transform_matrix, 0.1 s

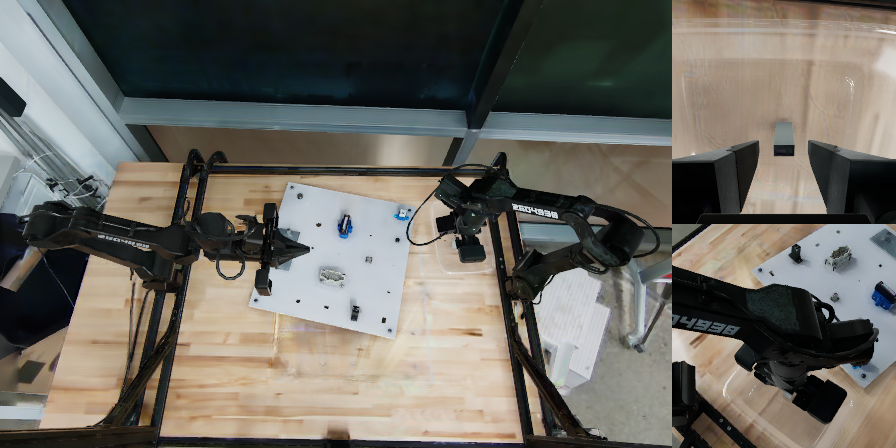R 149 -129 57, -1 0 -100, -9 100 0, 38. Camera 473 314 1055, 1 -43 -90, -100 -3 0
matrix: -0.996 -0.087 -0.008 0.149 -0.087 0.996 0.000 -0.129 0.008 0.001 -1.000 0.057; gripper: 0.038

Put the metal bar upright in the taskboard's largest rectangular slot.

matrix: -0.997 -0.083 -0.008 0.149 -0.083 0.997 0.002 -0.129 0.008 0.003 -1.000 0.051
